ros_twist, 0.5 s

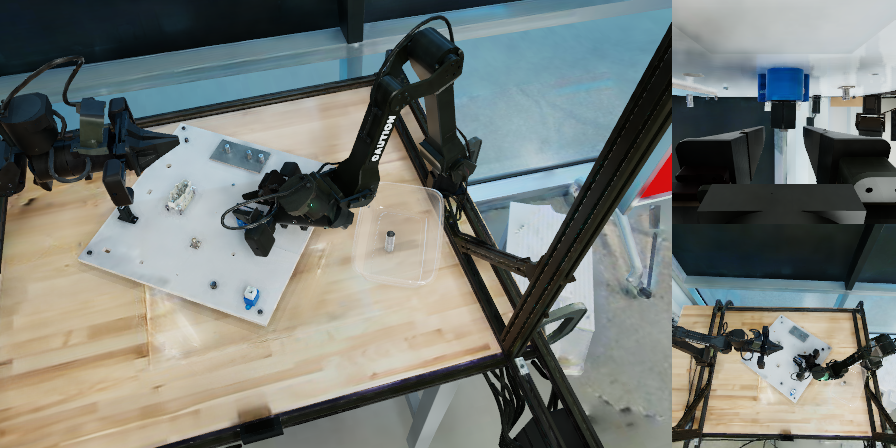R 410 -7 80, 77 -55 -31, 58 82 0, 36. Camera 410 657 892, -15 -57 -80, -96 26 0

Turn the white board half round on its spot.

twist: {linear: {x: 0.011, y: -0.010, z: -0.034}, angular: {x: 0.01, y: -0.01, z: -0.01}}
gripper: {position: 0.000}
